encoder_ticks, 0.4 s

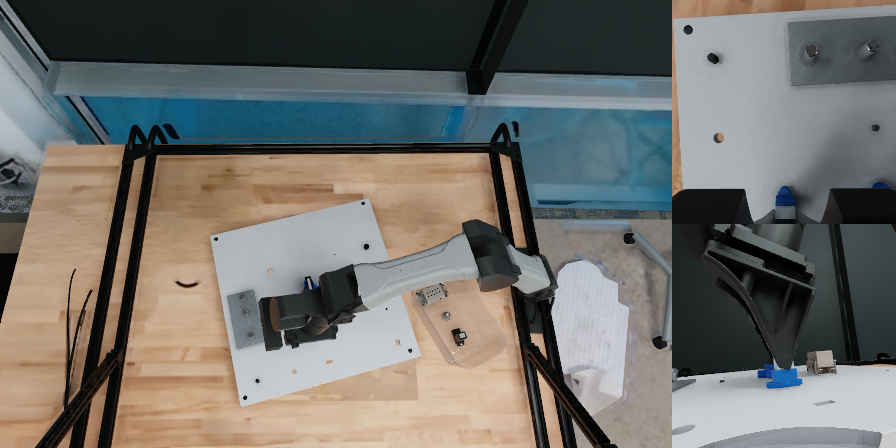R joints 12 130 114 -55 -1 1, 468 104 60, 32 8 -94, 20 -98 -2, 14. Camera 452 307 1060, -2 -41 -91, -100 1 2
2186,3525,3344,1424,2039,2056,14

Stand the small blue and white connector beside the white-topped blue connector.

2187,3527,3350,1422,2043,2050,0
